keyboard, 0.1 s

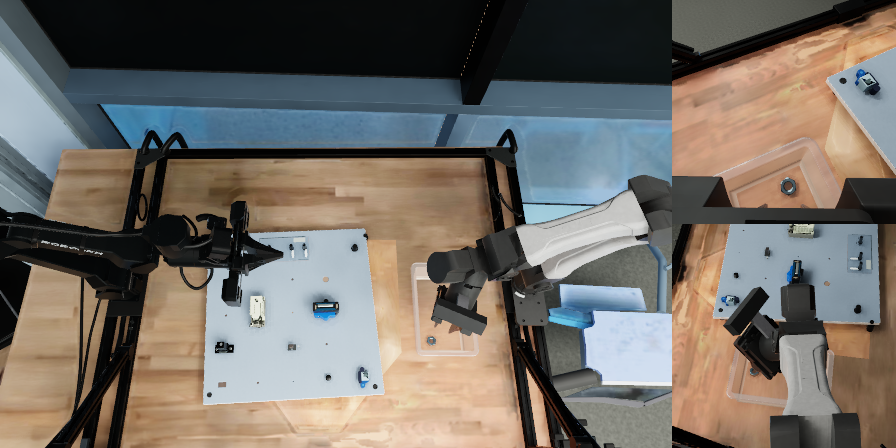R 241 995 195, -26 73 -63, -92 2 40, 28. Camera 1079, 1 92 39, 100 -1 0

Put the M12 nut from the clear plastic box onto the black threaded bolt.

> f2 x1
